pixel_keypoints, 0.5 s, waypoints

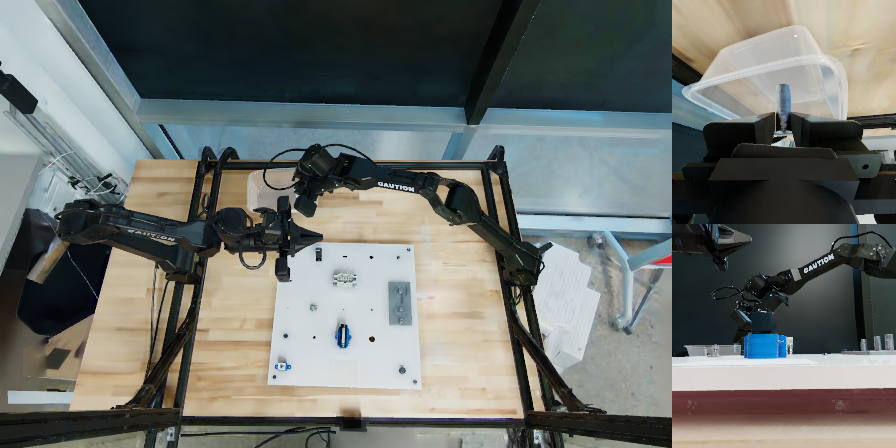R -111 -101 1115, -68 11 73, -29 87 -41, 16. Camera 1046, 0 -42 -91

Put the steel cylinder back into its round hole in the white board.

R494429468468437468466446473
